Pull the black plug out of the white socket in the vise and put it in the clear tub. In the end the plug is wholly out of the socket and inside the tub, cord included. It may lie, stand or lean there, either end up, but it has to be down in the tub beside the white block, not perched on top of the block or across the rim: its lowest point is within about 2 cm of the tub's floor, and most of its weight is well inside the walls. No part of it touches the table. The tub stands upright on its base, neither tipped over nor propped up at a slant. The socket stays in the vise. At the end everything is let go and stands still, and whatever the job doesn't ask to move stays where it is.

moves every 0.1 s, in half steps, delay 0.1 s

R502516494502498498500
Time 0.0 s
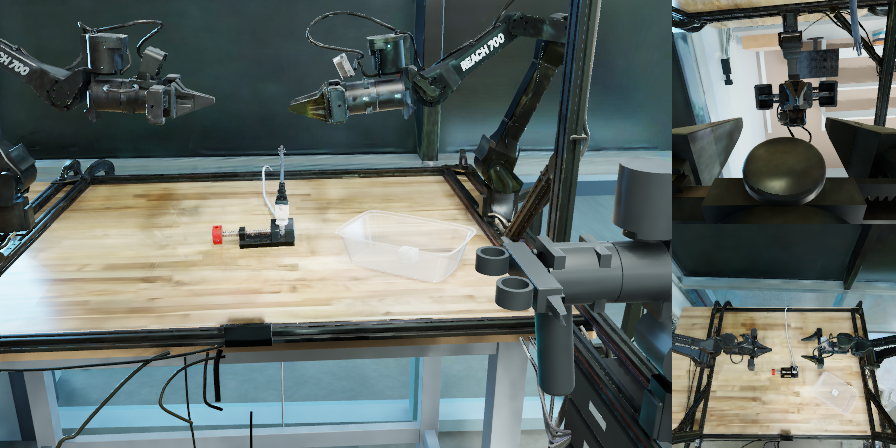C520 R479561555401513498501492400080

R505530486502498494500
R509554478505496488491
R511564473505494488491
R509564474505496488494
R509562474505496488492
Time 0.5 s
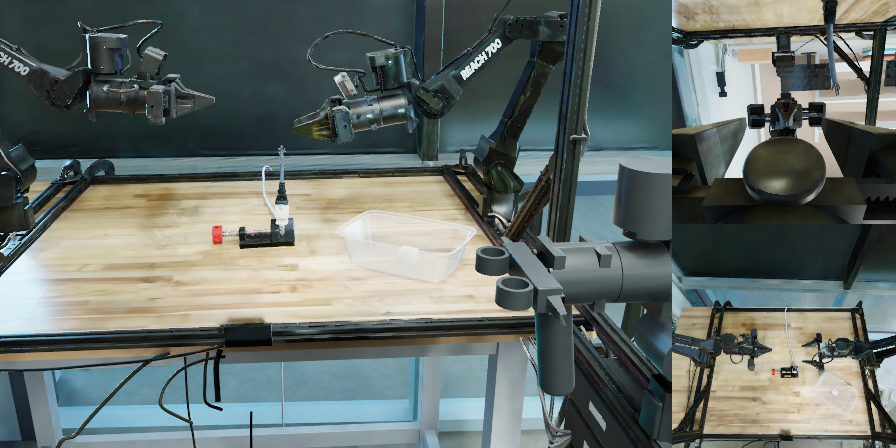C520 R481571550402519495504495400073

R509566474507496488492
R509562474505494488495
R505554476502496492493
R501546480502500496494
R501540482
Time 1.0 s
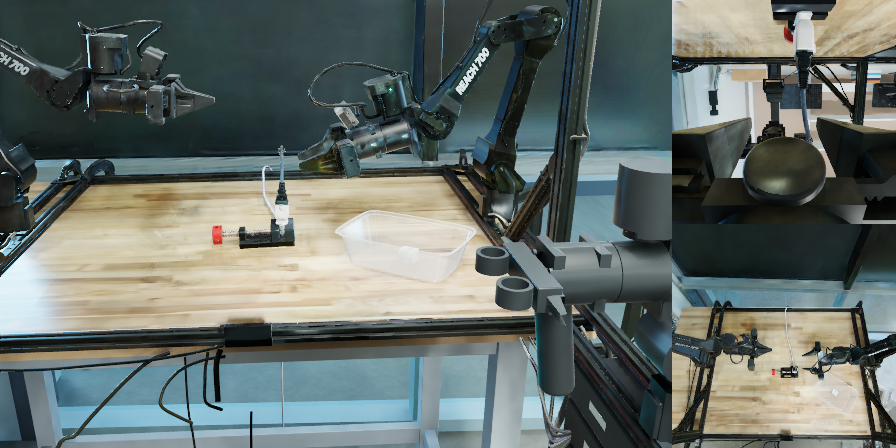C520 R483585544404528492507498400061

R501532488500500498500
R499528490
R500518494
R500514494
R500516496
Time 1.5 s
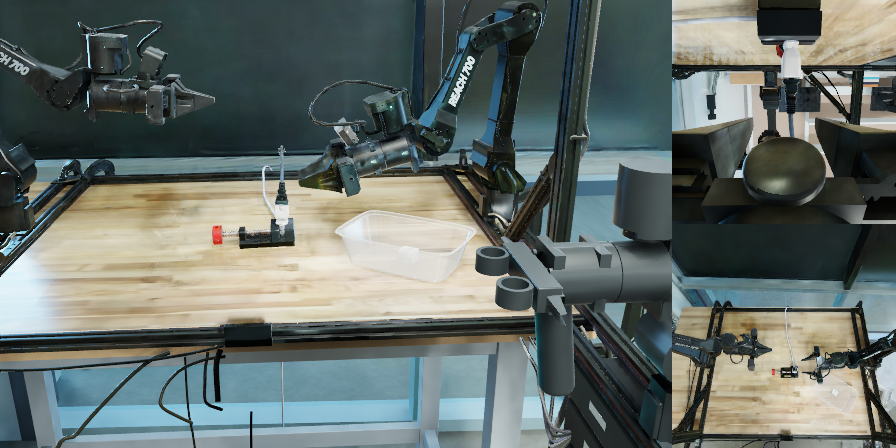C520 R483592541404528492507498400060

R498514494
R498514496
R500512496
R500512496
R500512496
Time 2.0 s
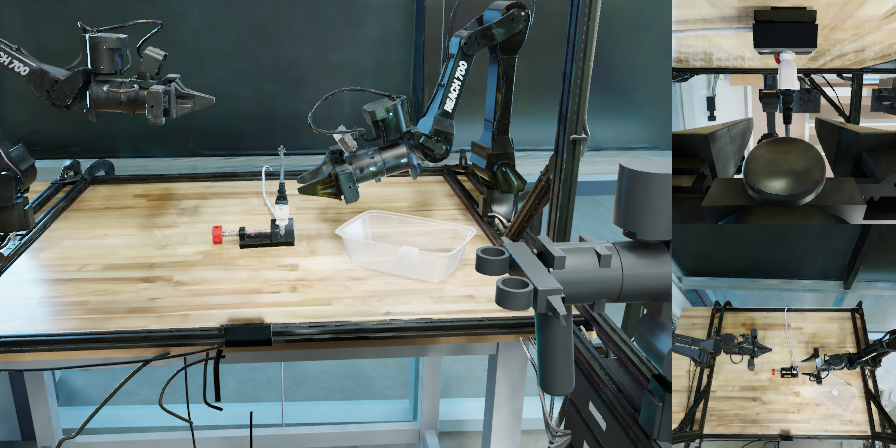C520 R482594540404528493507499400060

R500508498
hold
hold
hold
hold
R484504499500500500487
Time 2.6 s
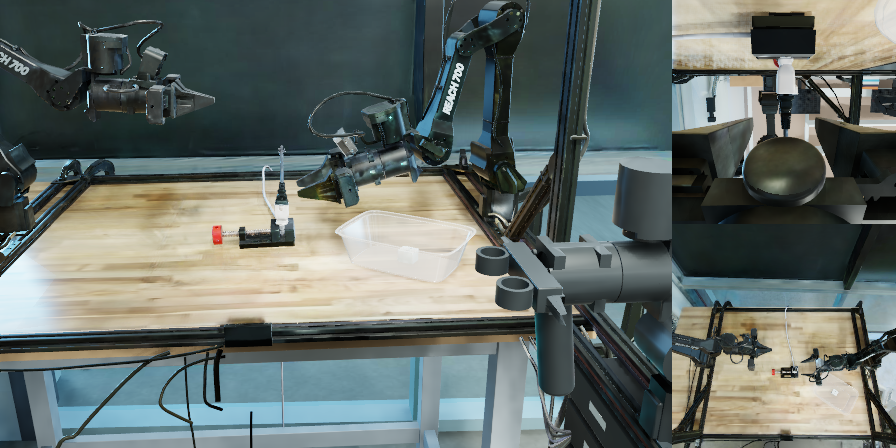C520 R482596540404528493507499400060

R468508498502500500487
R456506494500500500480
R456508494500500500486
R468508496500500500486
R482504499500500500493
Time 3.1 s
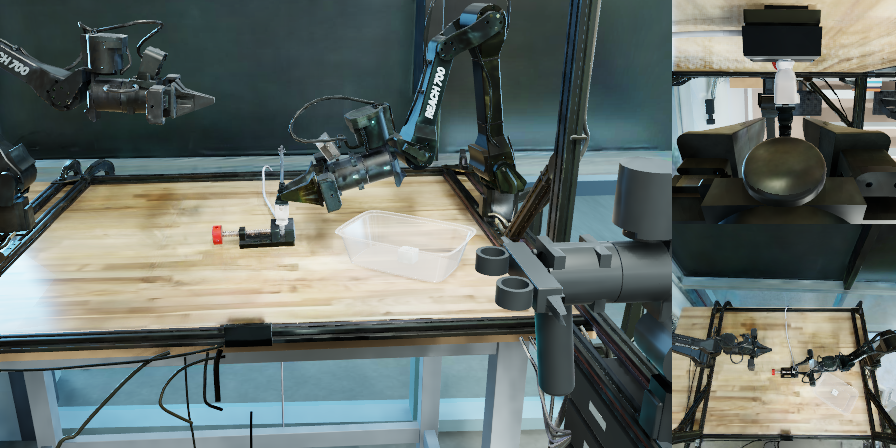C520 R474598539405529493507499400034

R494502500500500500468
R498498500500500500471
R500498498500498500484
R500500500500498500489
R500500500500500500489
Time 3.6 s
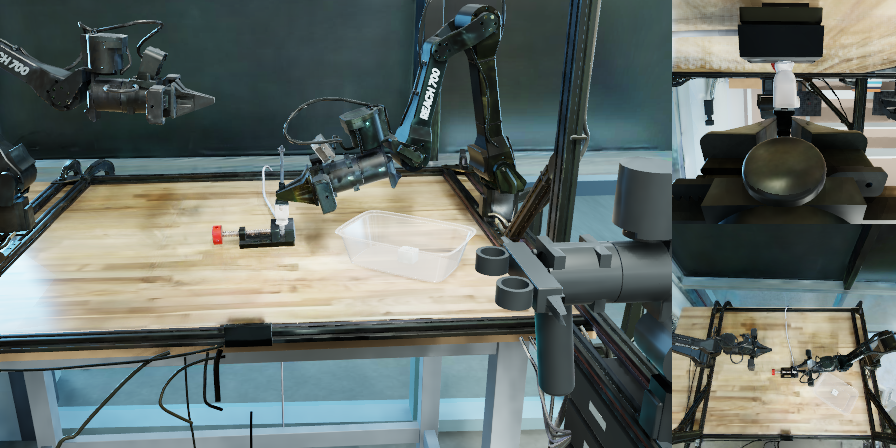C520 R473598539405529493507499400013

R500502500500500500489
R500494500
R500486500
R500472500
R500462500
R500460500
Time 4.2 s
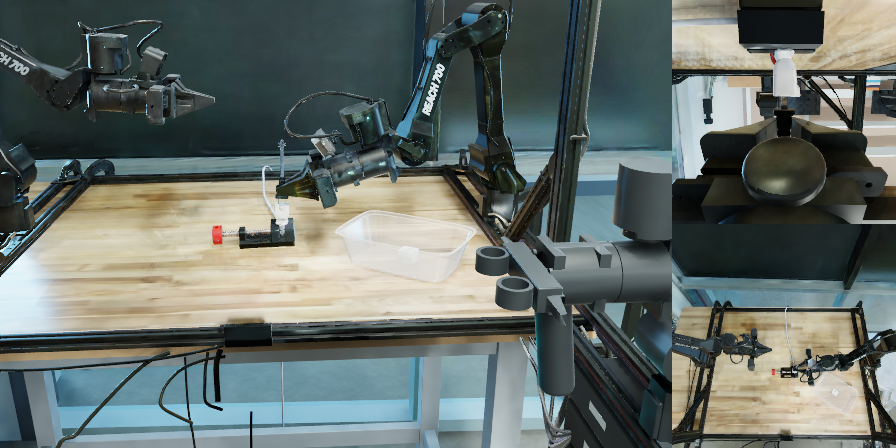C520 R473595539405529492508499400013

R500462500
R500478498
R500492500
hold
hold
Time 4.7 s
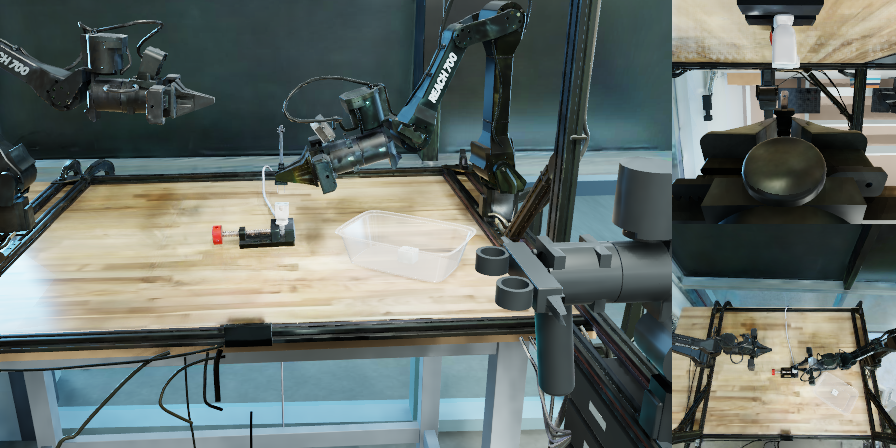C520 R473589539405529492508499400013

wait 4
R512500493498504494490
R523502487497506488490
R543504474495510478490
R558502469492512470490
R539500478495510480490
R539502480495510480490
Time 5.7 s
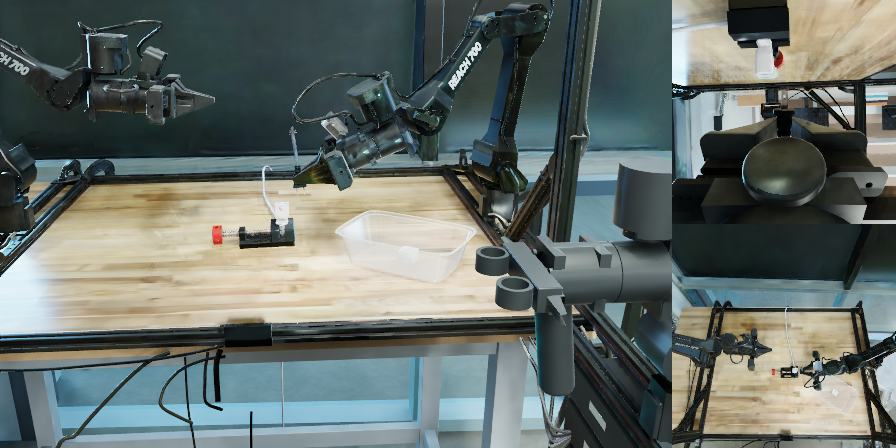C520 R482590534410544498500495400013

R552500471493512476490
R539500478495510482490
R539504478495510480490
R550502471493512474490
R541502478495508480490
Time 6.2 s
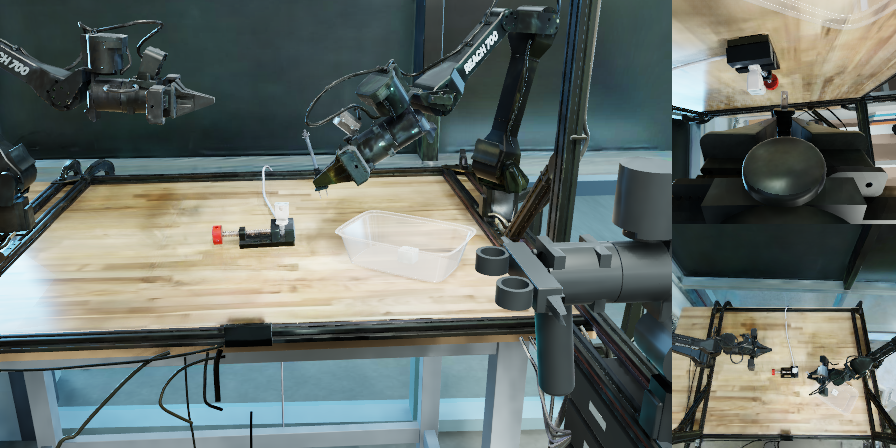C520 R493590527420559503490492401013

R541504480495510480490
R552504471493512476490
R541504476495510480490
R539508478495510480490
R552510469493510474490
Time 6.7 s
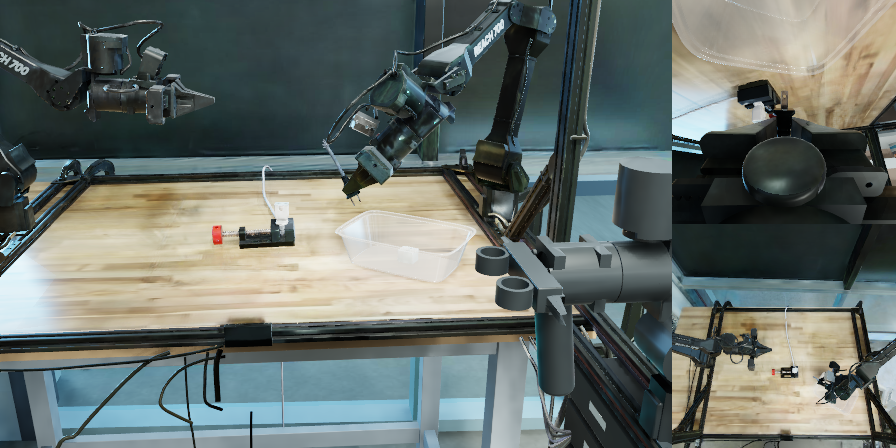C520 R505591522433574507480491403013

R543508476495508480490
R543508478495510478490
R552510469493512474490
R541508476495510480490
R541510478495508480490
